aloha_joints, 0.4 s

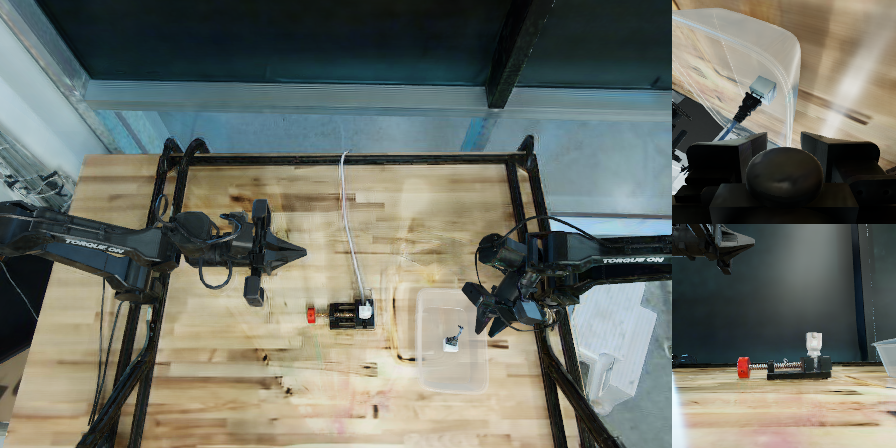R joints -9 42 13 -37 -44 -97, 166 93 69, 41 64 -65, -87 5 -49, 33. Camera 462 305 1038, 2 -42 -91, -100 -1 -2
[-0.159, 0.733, 0.235, -0.642, -0.763, -1.693, 0.42]

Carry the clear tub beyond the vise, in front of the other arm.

[-0.134, 0.774, 0.195, -0.541, -0.751, -1.663, 0.43]
